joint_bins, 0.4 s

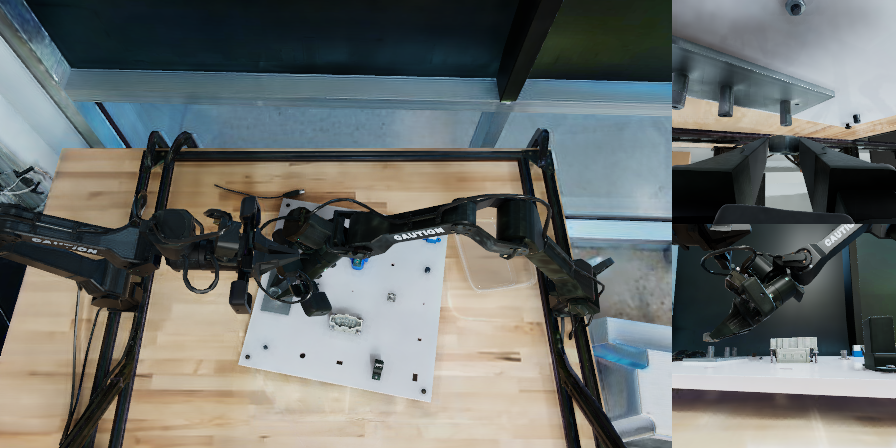R joints -8 130 94 -8 -25 -21, 589 -13 75, 70 33 -64, -41 91 2, 24. Camera 461 294 1020, 1 -43 -90, -100 0 -1

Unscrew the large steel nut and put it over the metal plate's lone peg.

131 129 127 131 130 130 0
